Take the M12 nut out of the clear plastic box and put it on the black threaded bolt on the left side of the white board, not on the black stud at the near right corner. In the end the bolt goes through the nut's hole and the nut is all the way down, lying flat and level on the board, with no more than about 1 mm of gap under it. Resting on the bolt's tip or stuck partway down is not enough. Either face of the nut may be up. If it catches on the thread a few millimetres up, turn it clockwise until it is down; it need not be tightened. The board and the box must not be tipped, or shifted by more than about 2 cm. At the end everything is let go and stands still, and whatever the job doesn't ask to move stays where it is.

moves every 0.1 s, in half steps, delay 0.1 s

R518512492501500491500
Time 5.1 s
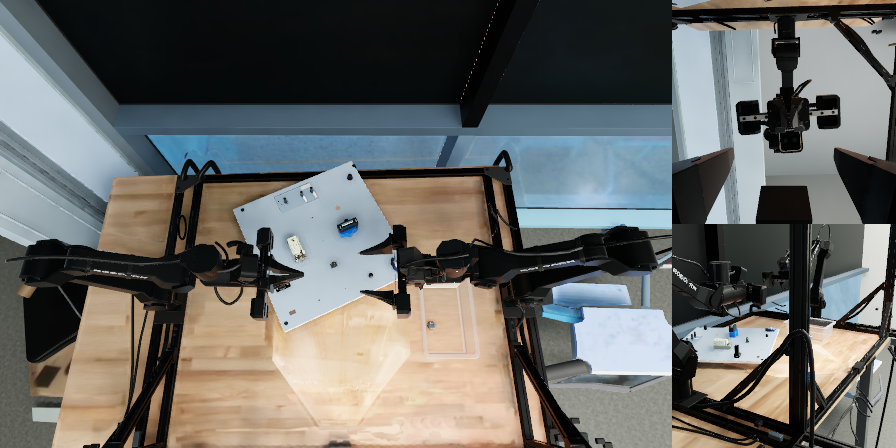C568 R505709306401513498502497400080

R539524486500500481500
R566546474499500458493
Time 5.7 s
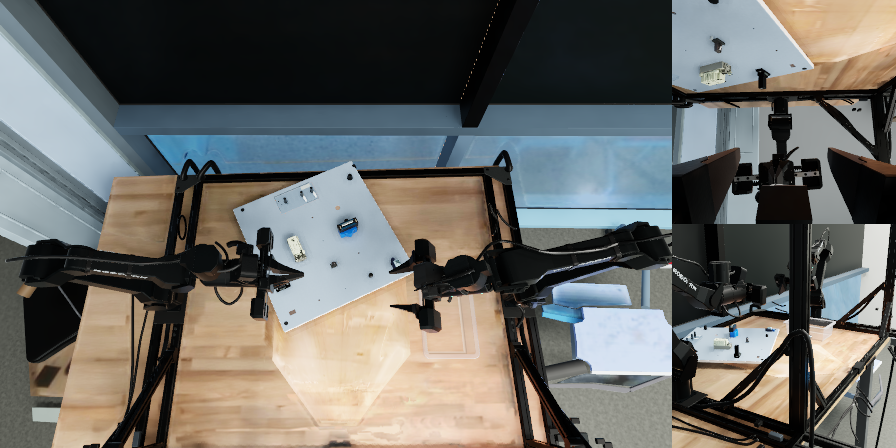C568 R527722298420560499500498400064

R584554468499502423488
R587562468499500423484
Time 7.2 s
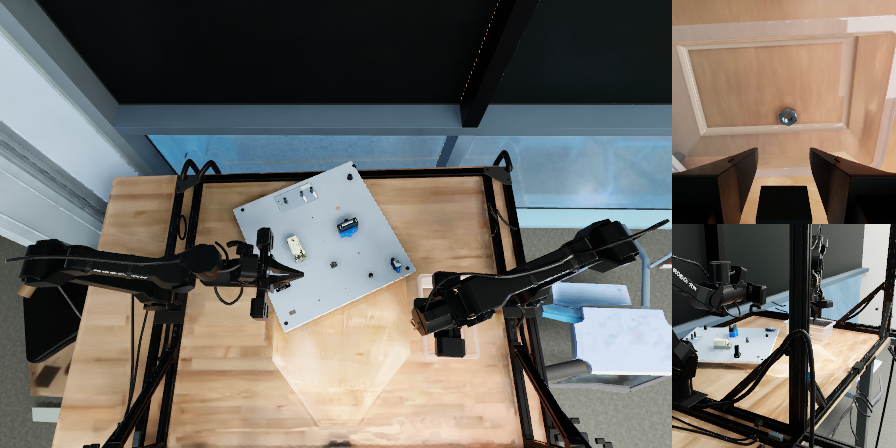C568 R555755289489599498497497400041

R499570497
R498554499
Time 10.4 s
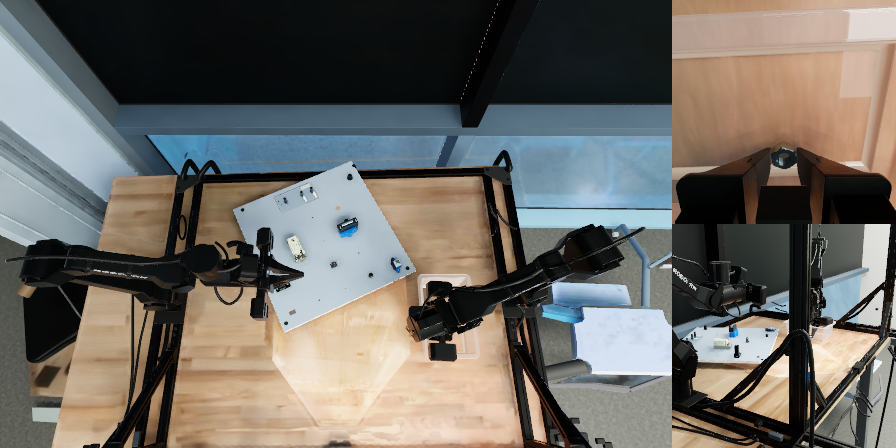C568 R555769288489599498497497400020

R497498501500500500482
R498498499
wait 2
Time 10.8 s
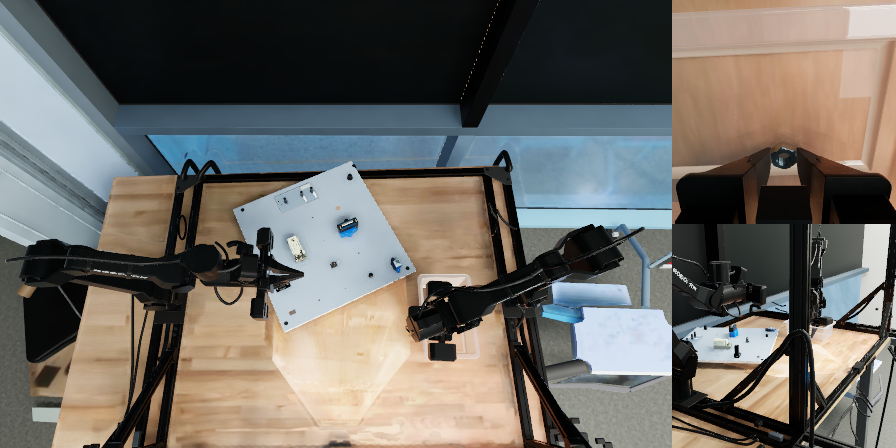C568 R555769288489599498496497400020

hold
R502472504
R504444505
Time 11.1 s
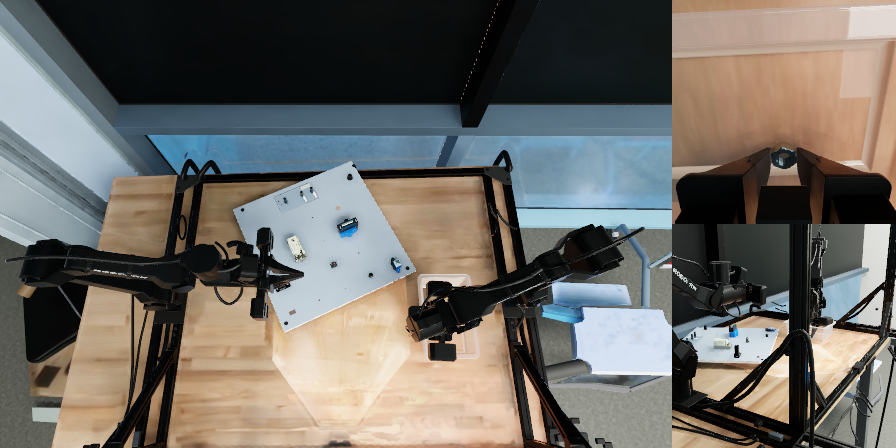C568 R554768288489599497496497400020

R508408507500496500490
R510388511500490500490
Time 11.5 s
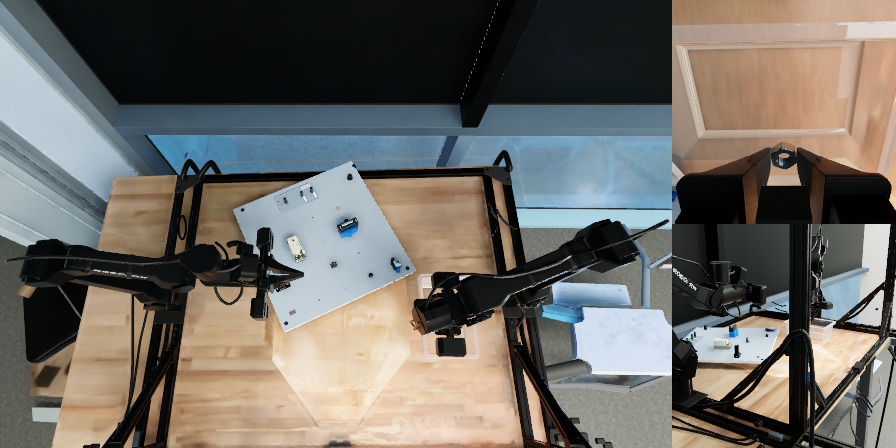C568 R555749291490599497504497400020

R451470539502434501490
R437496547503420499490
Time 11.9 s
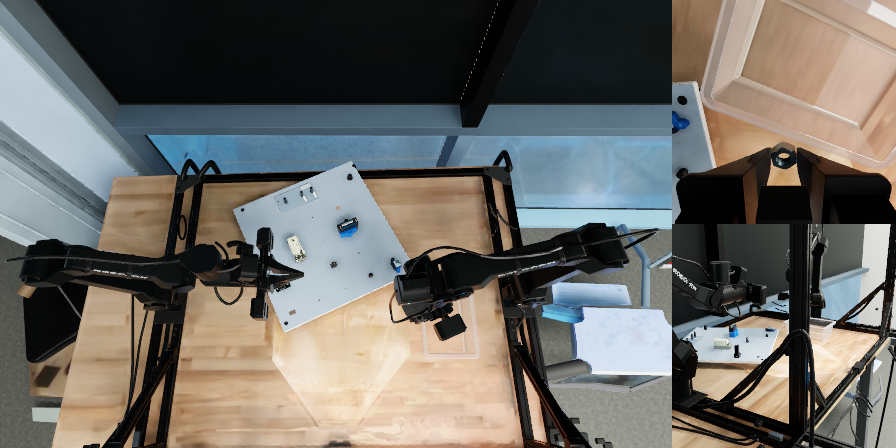C568 R544746301494600493554497416020

R436512546503416499490
R436510546504414500490
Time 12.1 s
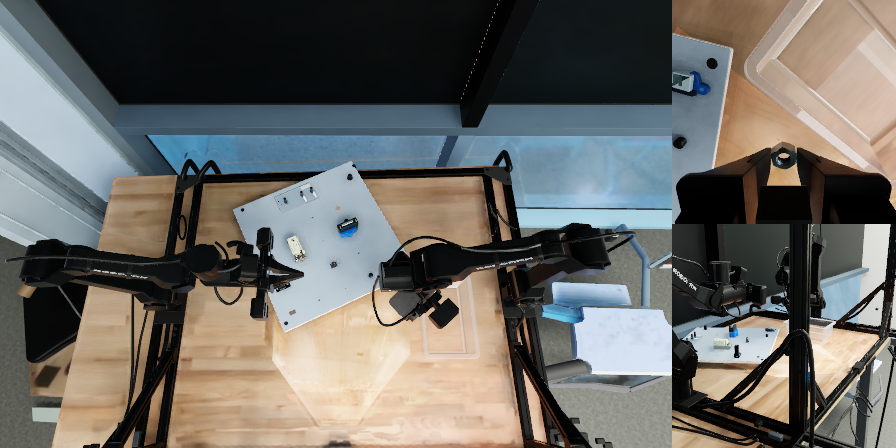C568 R538747306497600492576497435020

R432512548506414501490
R430514551504414500490
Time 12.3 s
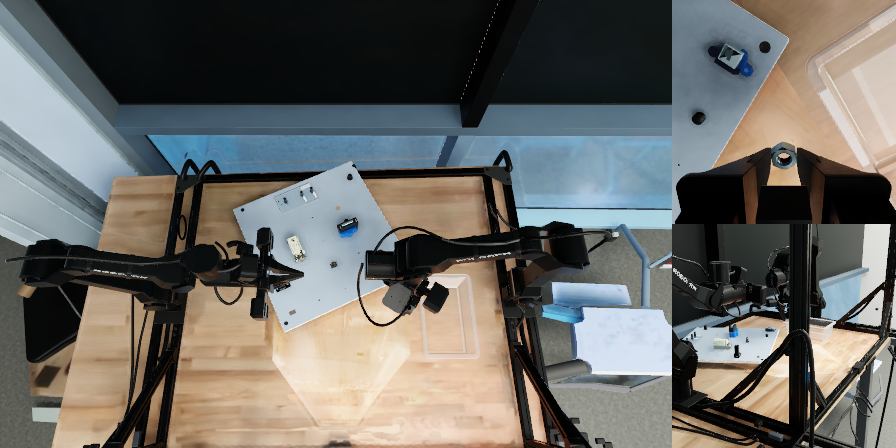C568 R531749311500600493592497460020

R430524551504422500490
R432534552504432500490
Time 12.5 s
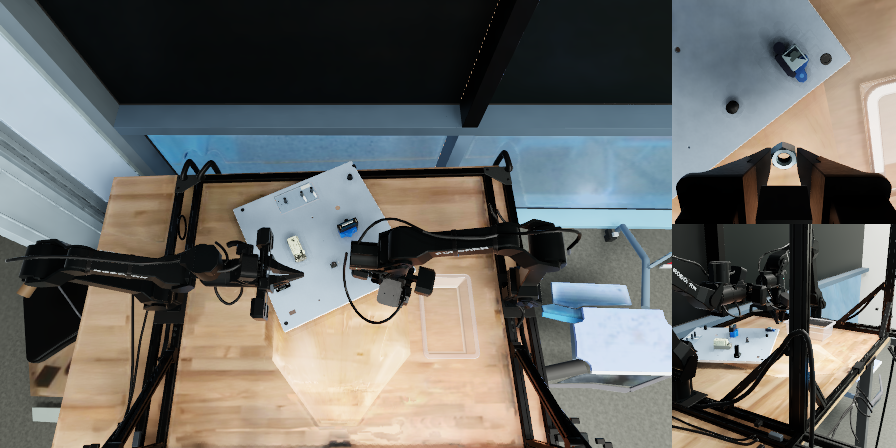C568 R523751317502600493599497488020

R451536536503462499490
R467532525500486500490
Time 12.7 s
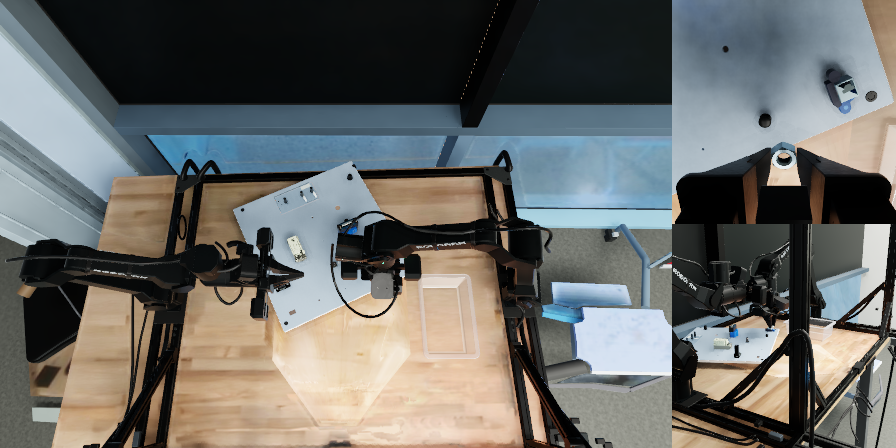C568 R517755322503600494600497505020

R486518512
R495506504
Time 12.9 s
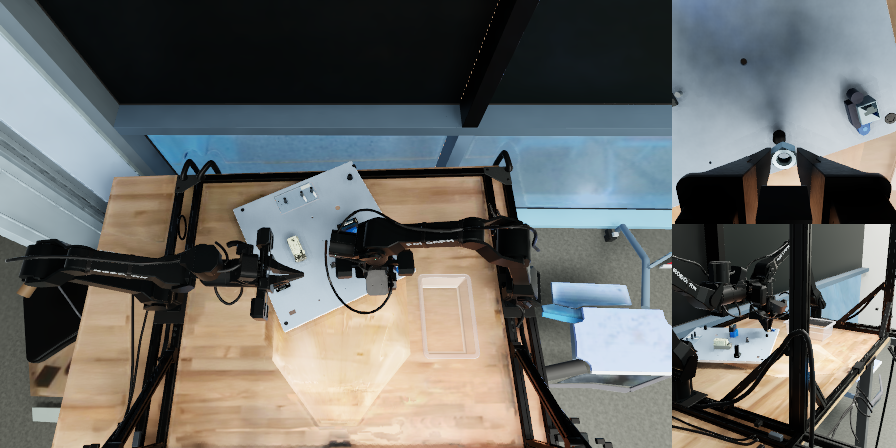C568 R515757323503600494600497504020

hold
hold
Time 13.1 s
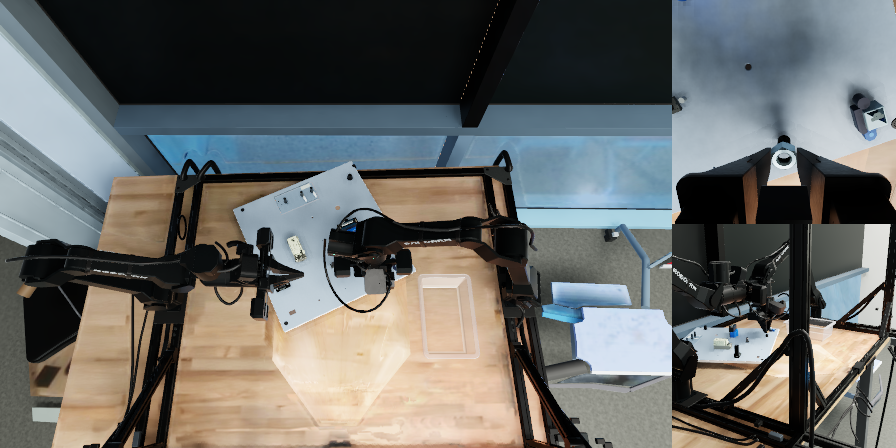C568 R515757323503600494600497504020

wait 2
R500504500
R499510502
R499512502
R499512502
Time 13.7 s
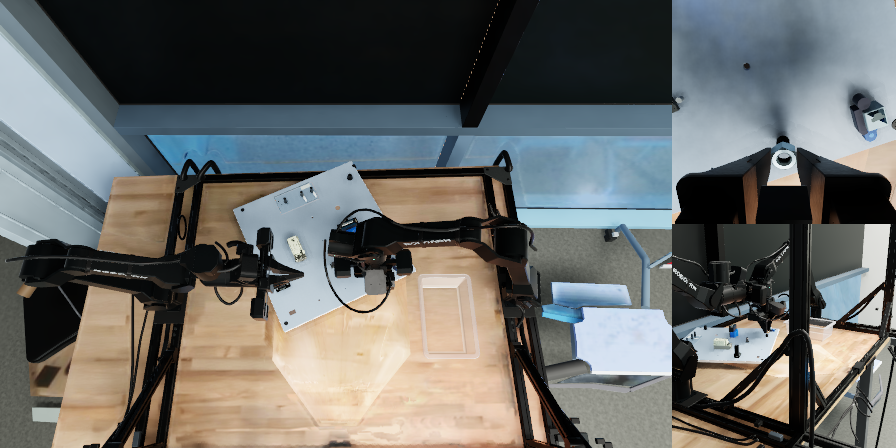C568 R515758323503600494600497505020

R502512501
R502512501
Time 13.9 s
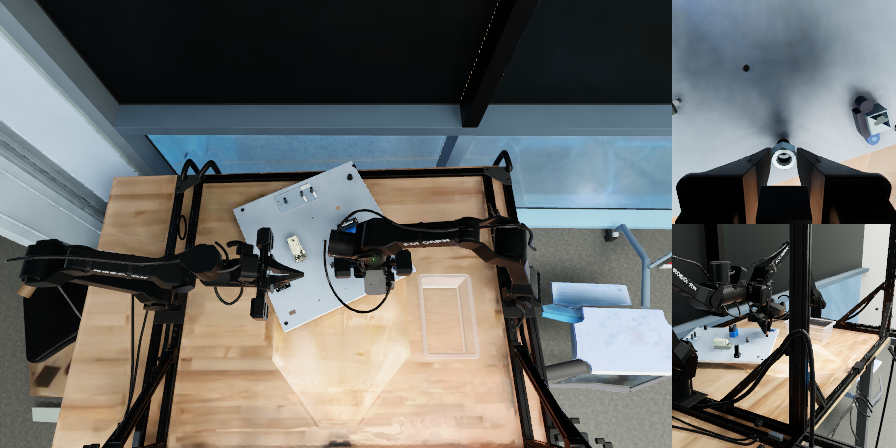C568 R515759324503600494600497505020

R501514498
R501514498
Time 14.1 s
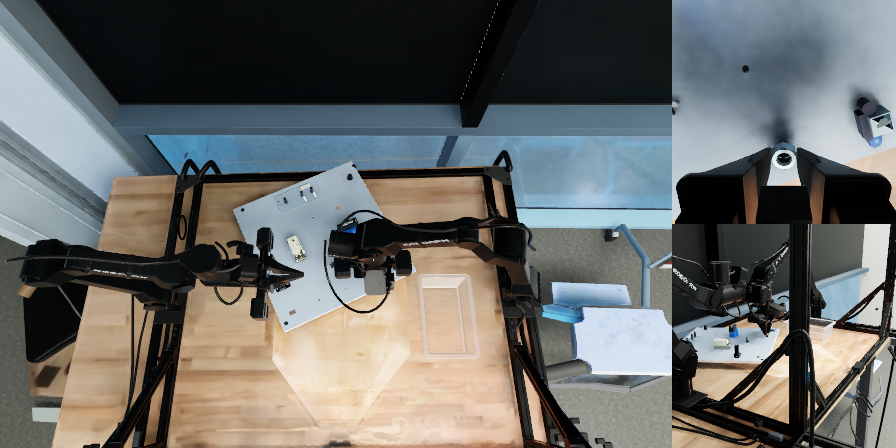C568 R515761323503600494600497505020

R500512500
R502512501
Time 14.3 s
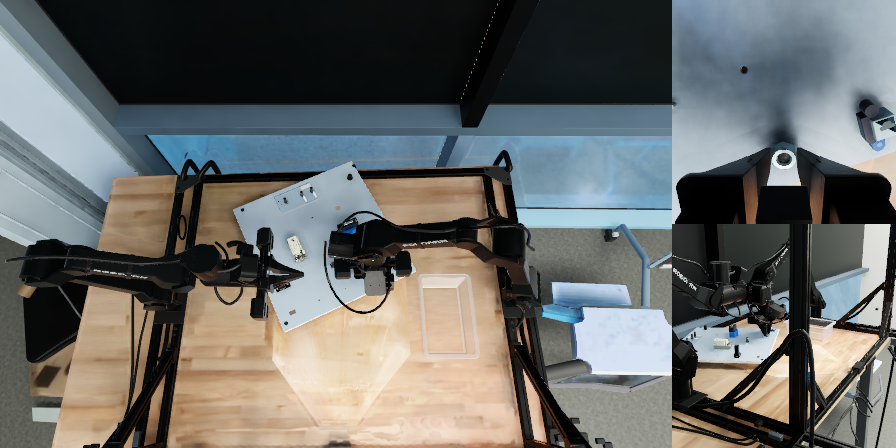C568 R515761323503600494600497505020

R503514499
R500500500
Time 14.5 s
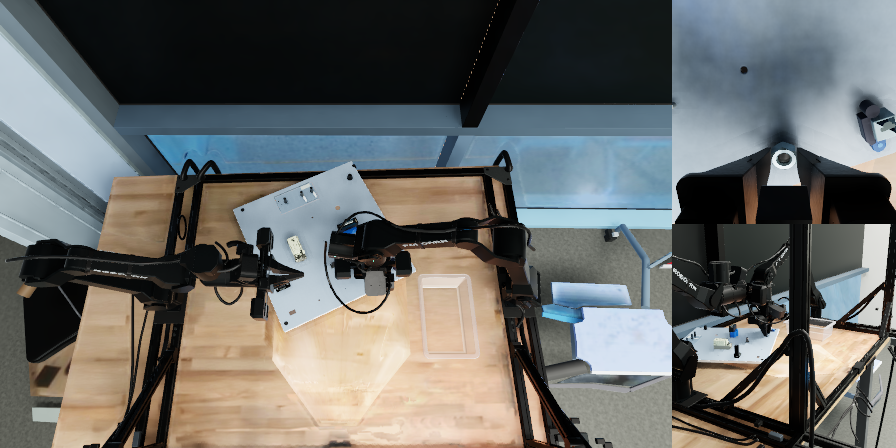C568 R515761323502600494600498505020

R500500500500500500490
hold
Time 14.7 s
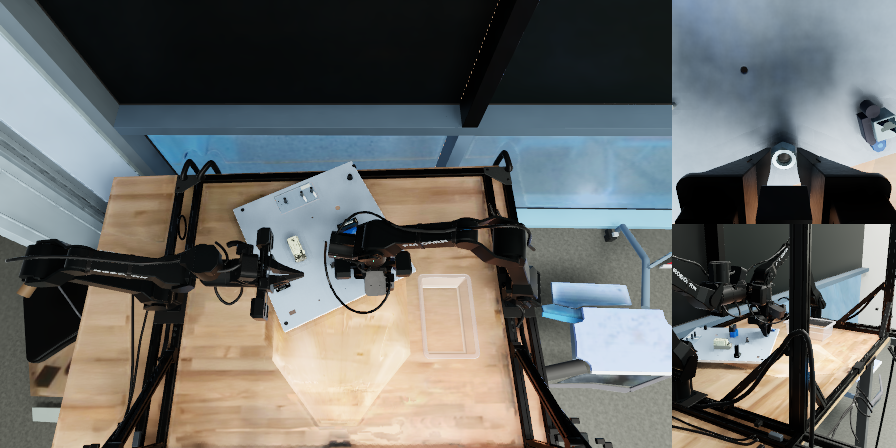C568 R515761323503600494600498505020

hold
hold
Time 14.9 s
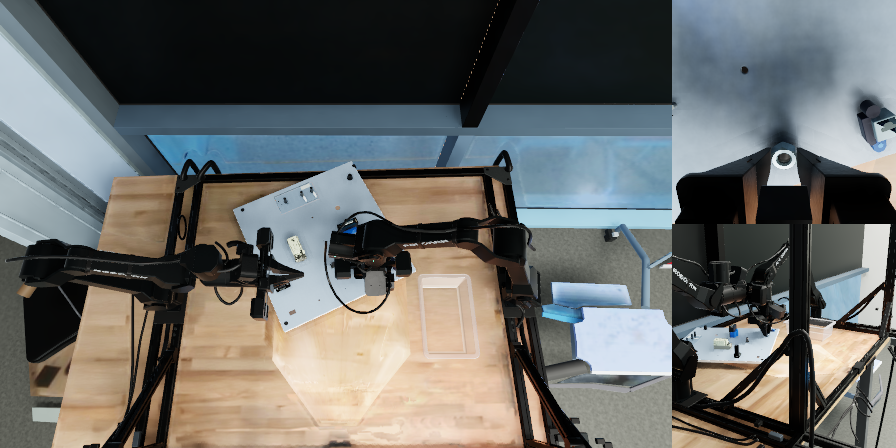C568 R515761323502600494600498505020

hold
R500504500499534497490
R500504500498568496490
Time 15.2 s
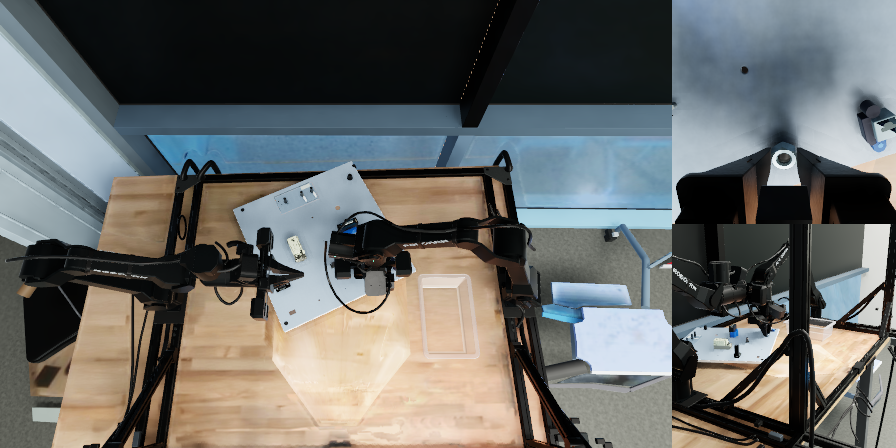C568 R515761323502600494600498500020

R502506501497588493490
R502506501497588493490
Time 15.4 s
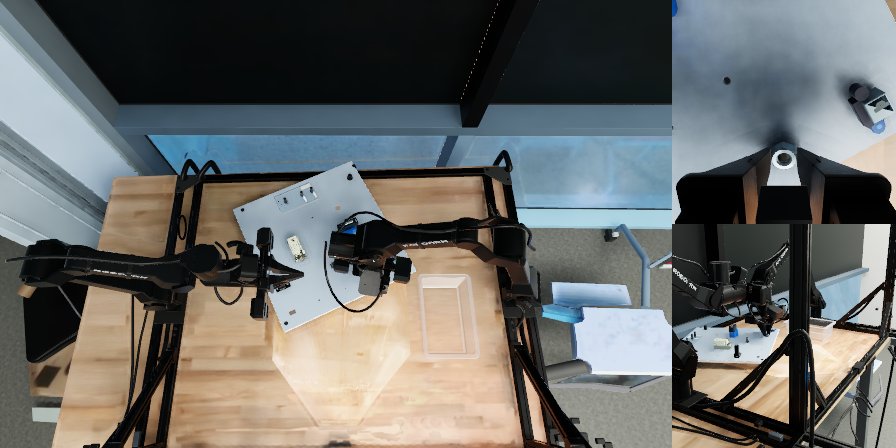C568 R516762323502600493595496468020

R500504500499586495490
R498504499498586496490
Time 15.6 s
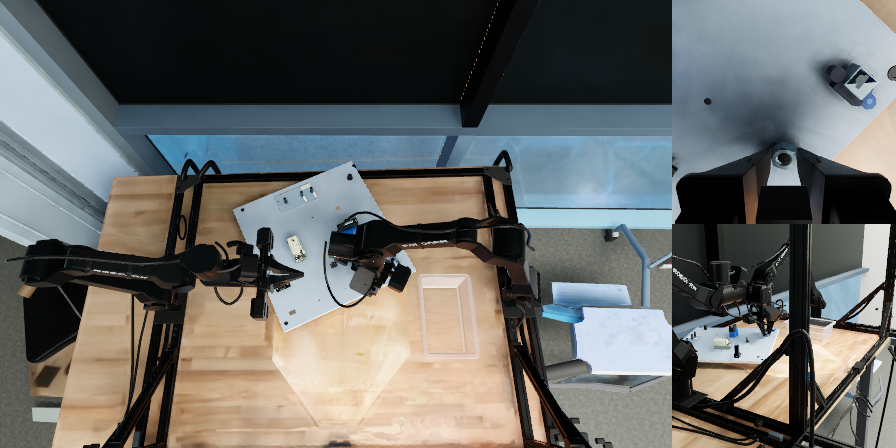C568 R517762322501600493581494441020

R499506502498586496490
R500506500499586495490
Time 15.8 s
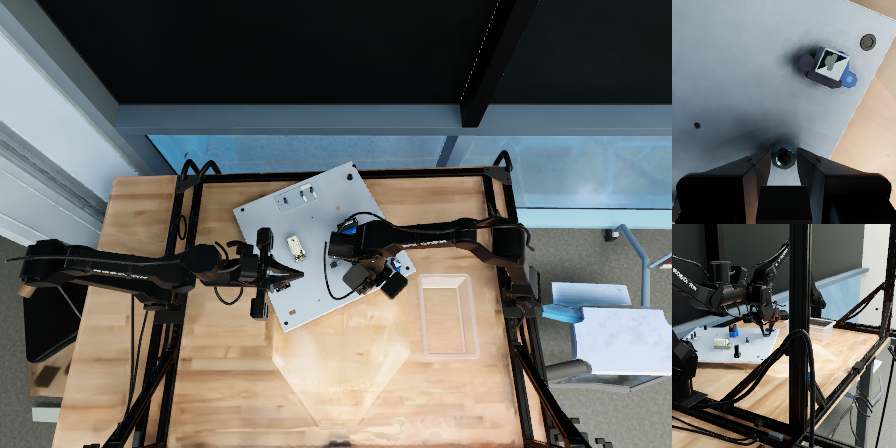C568 R517762321501600492560493420020

R500504500497586493490
R500500500500500500490
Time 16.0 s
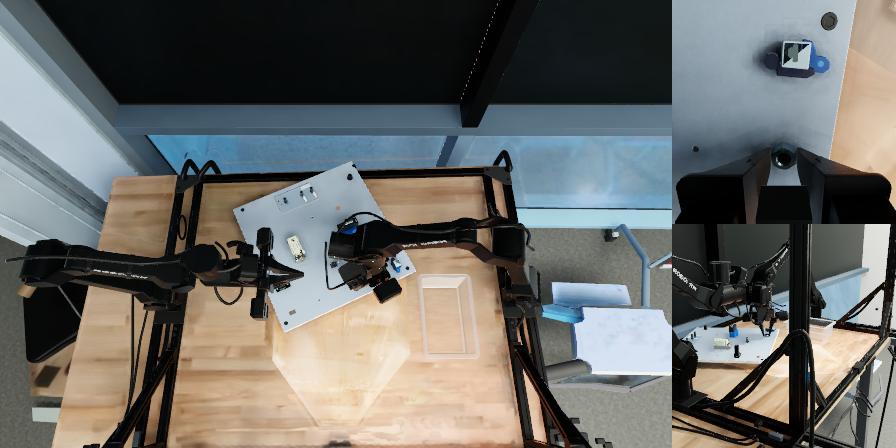C568 R517762320500600492534493406020

R500500500500500500490
R498502499500506500490
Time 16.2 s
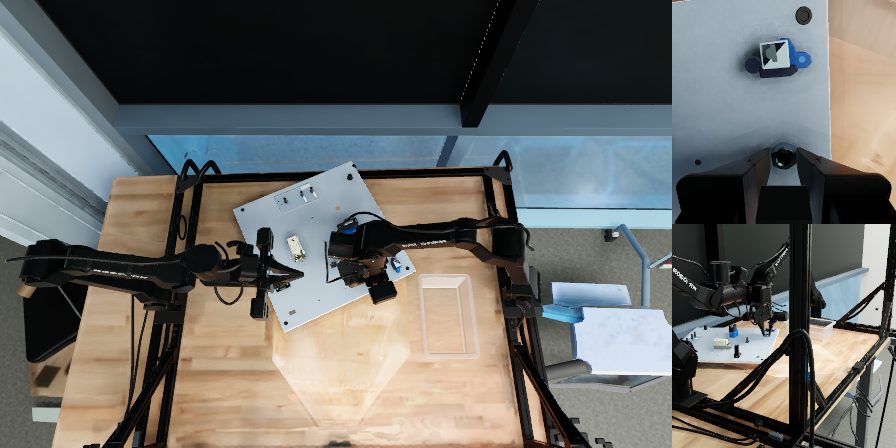C568 R517762320500600492545493411020

R500502500501518498490
hold
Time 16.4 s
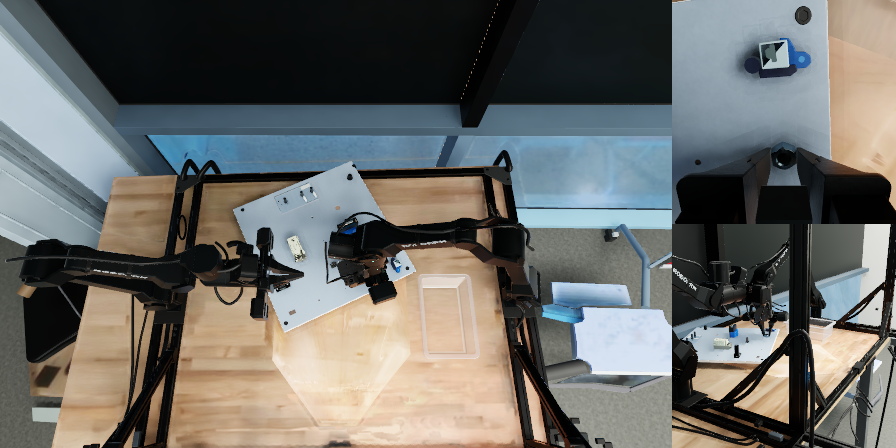C568 R517762320500600492533493406020

hold
hold
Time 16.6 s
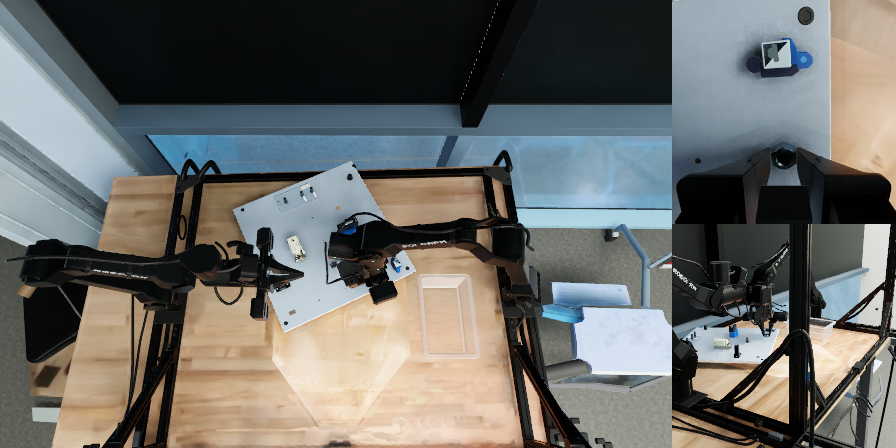C568 R517762320500600492534493406020

hold
R500502500498500499514
R500502500500500500514
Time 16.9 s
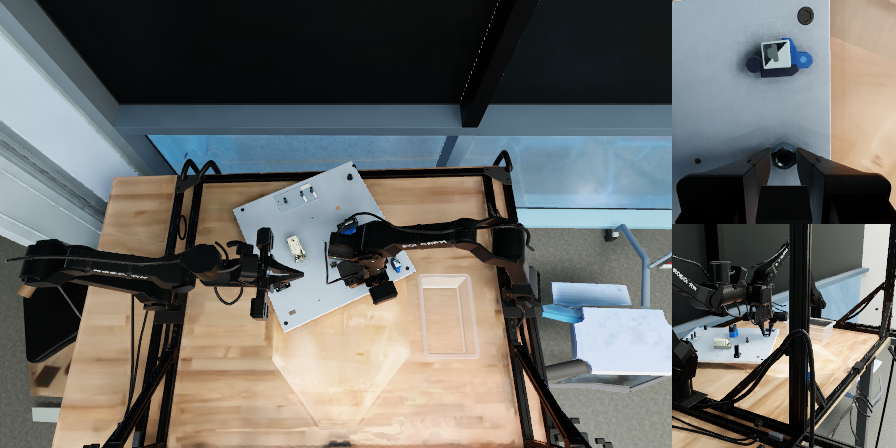C568 R517762320500600492534493406020

R500500500499500502512
hold
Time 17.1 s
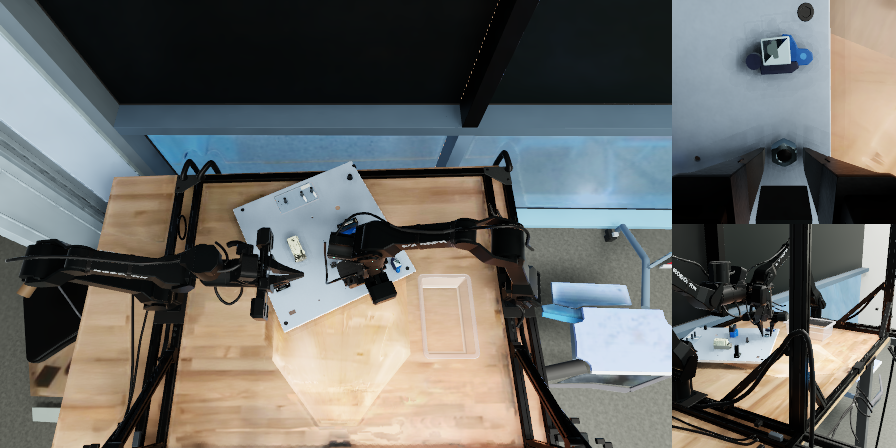C568 R516762320499600492534493406032

hold
hold
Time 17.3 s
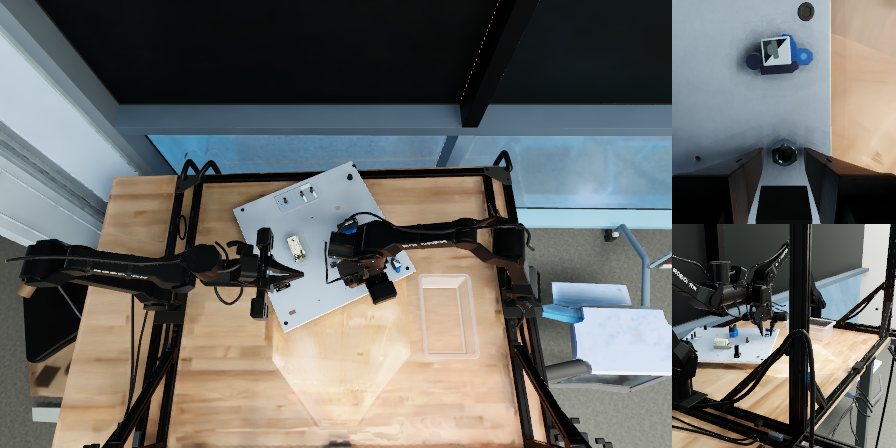C568 R516762320499600492534493406032

hold
R502486501501500498509
R500474500501500498509
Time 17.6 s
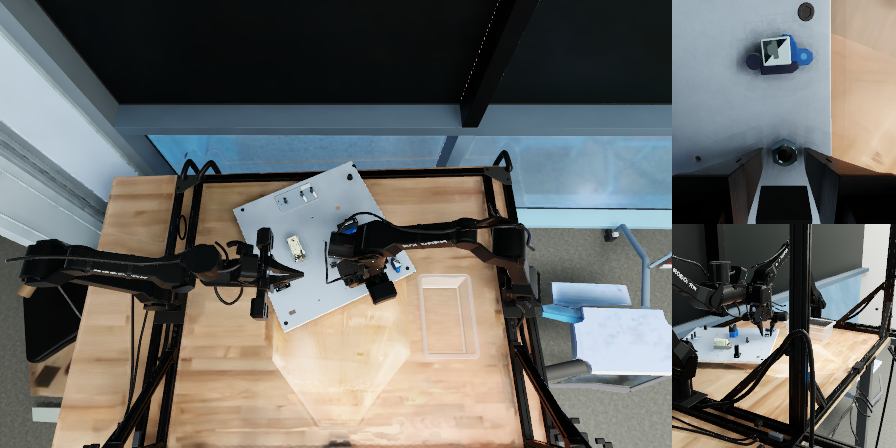C568 R516762320499600492534493406035

R502458501500500500505
R505450499
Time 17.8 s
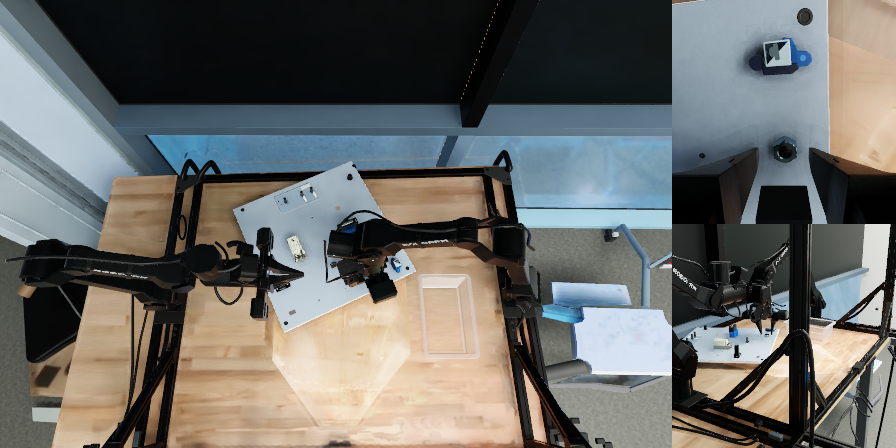C568 R517758320500600492534493406040

R522446494
R539446493
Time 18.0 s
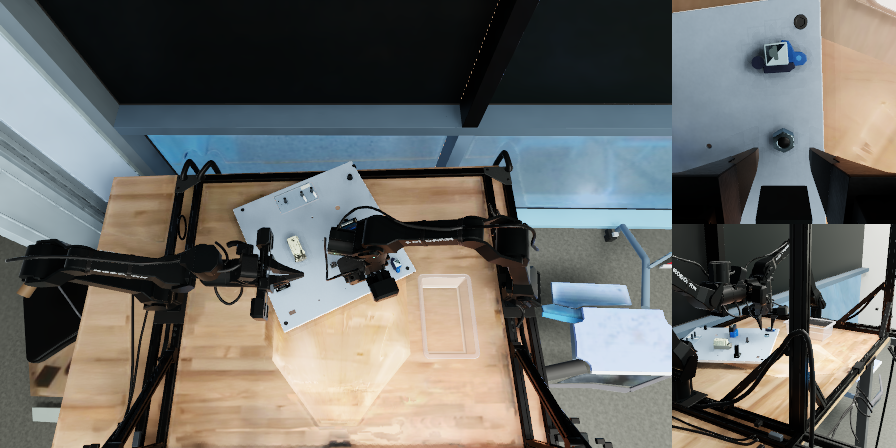C568 R518753320500600492534493406040

R551450493
R553456492
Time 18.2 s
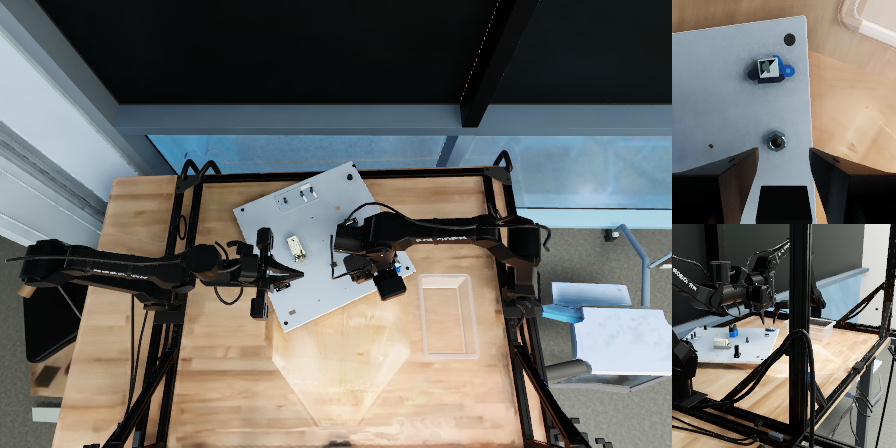C568 R523748319500600492534493406040

R539472493
R522482494
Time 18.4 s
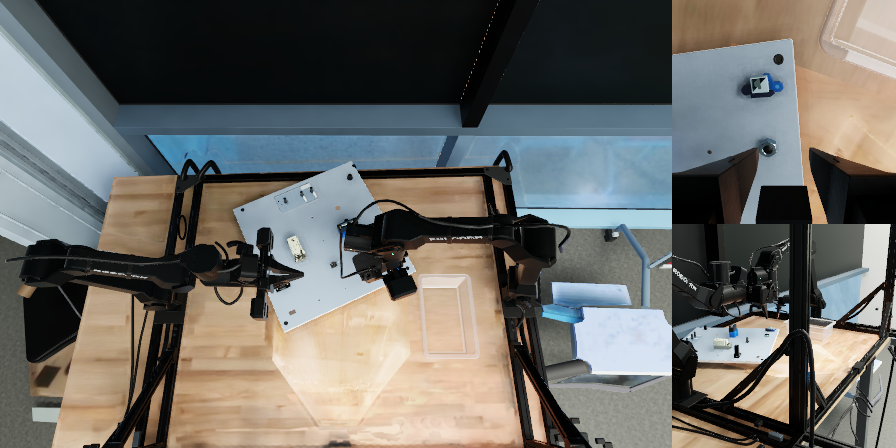C568 R528744319500600492533493406040

R508492498
R501496498
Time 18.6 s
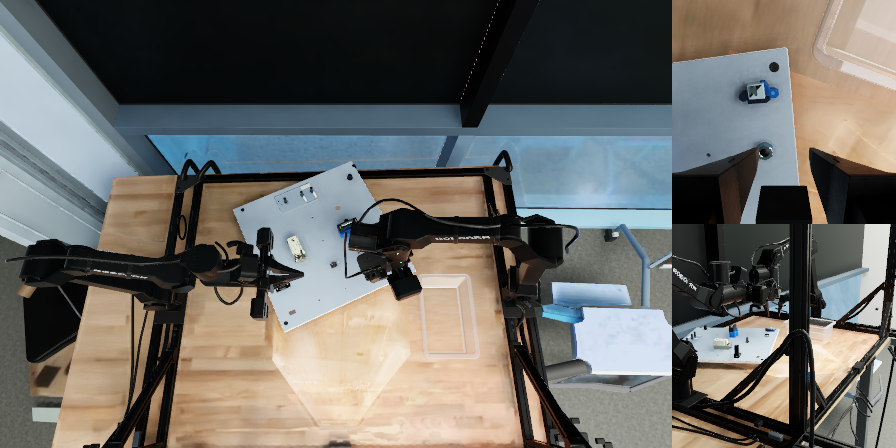C568 R528743319500600492533493406040

hold
hold
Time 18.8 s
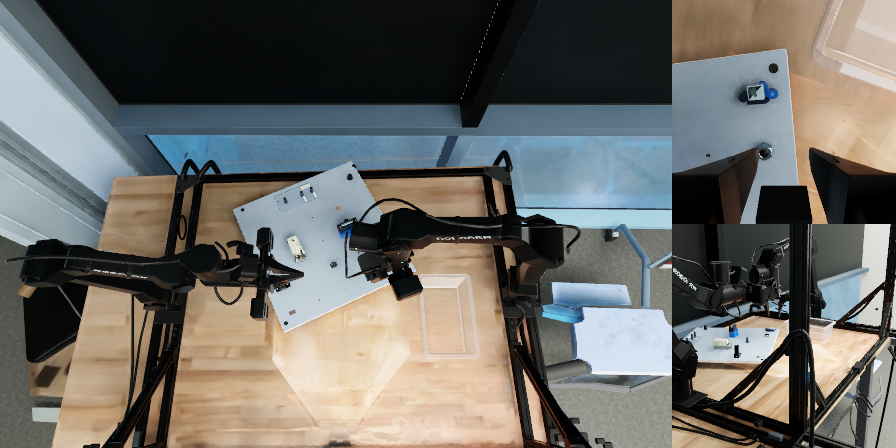C568 R528743319500600492533493406040

hold
hold
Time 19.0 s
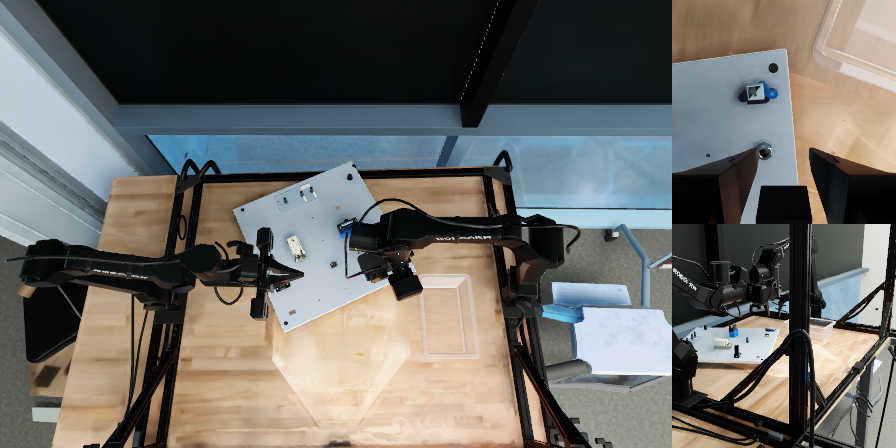C568 R528743318500600492534493406040

hold
hold
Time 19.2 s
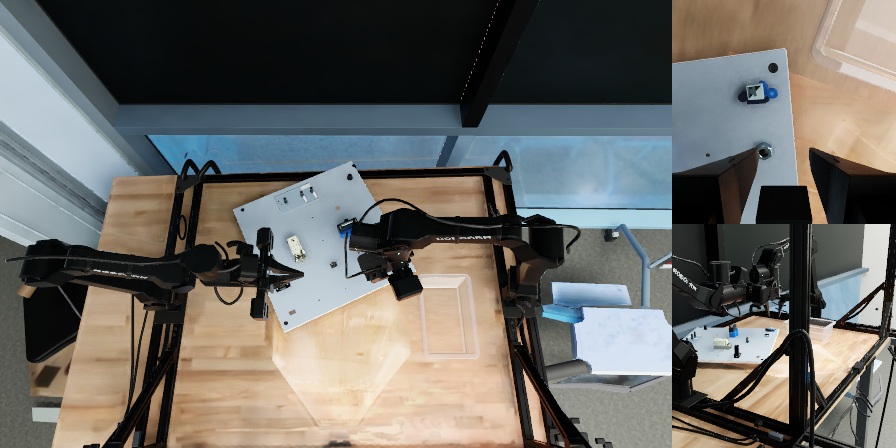C568 R528743318500600492534493406040

hold
hold
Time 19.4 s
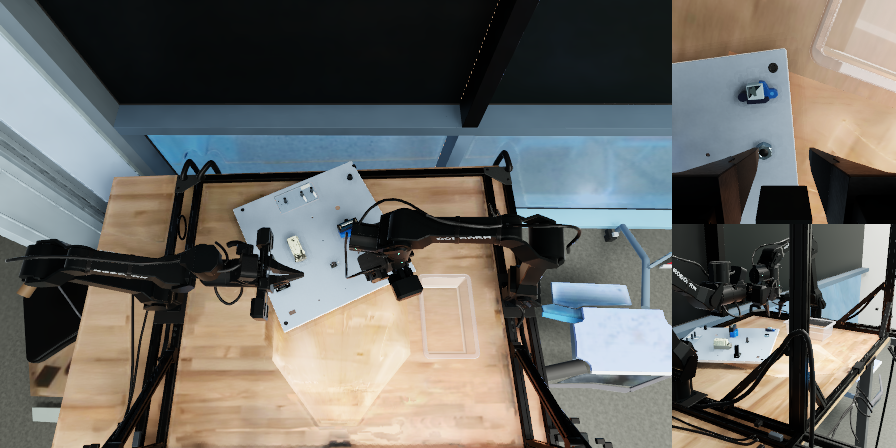C568 R528743318500600492534493406040

hold
hold
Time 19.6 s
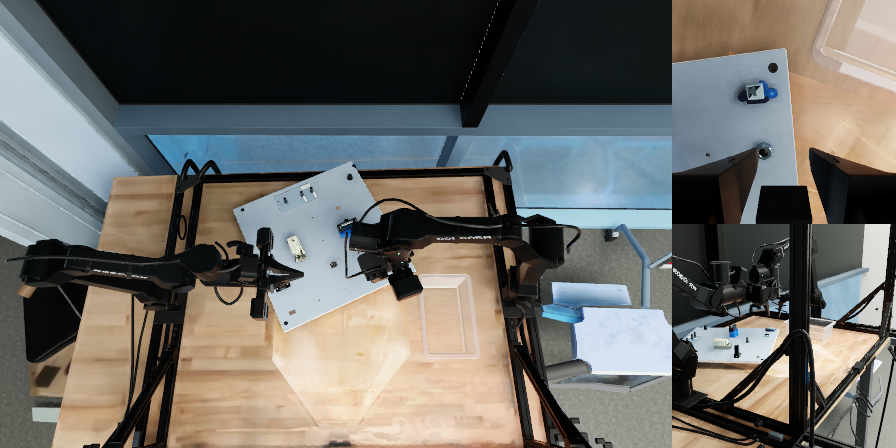C568 R528743318500600492534493406040

hold
hold
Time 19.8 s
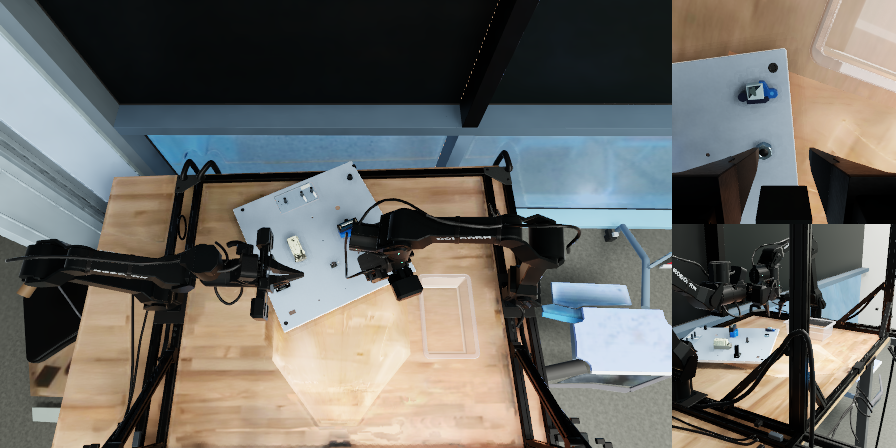C568 R528743318500600492534493406040

done
